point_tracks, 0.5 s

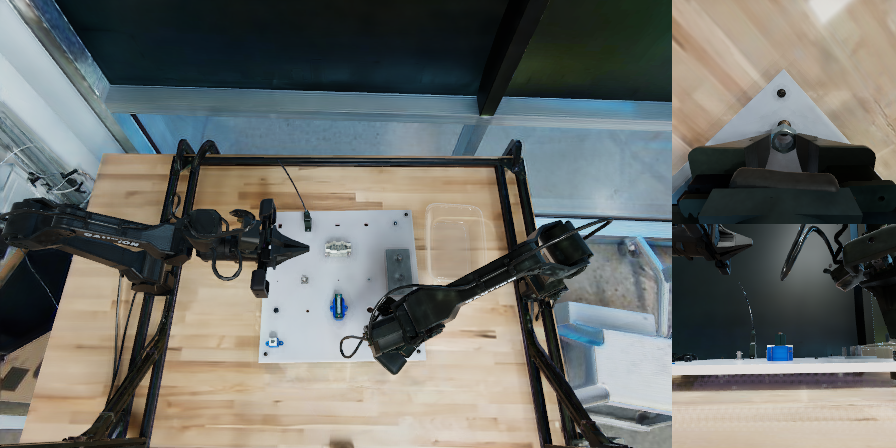R 158 254 947, 1 43 90, -67 67 -31, 23. Camera 1033, -1 -43 -90
0: (415.7, 326.9, 0.839)
1: (413.1, 330.8, 0.954)
2: (401.0, 345.6, 0.941)

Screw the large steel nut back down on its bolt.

0: (415.1, 328.0, 0.848)
1: (409.3, 335.7, 0.960)
2: (403.7, 342.4, 0.954)
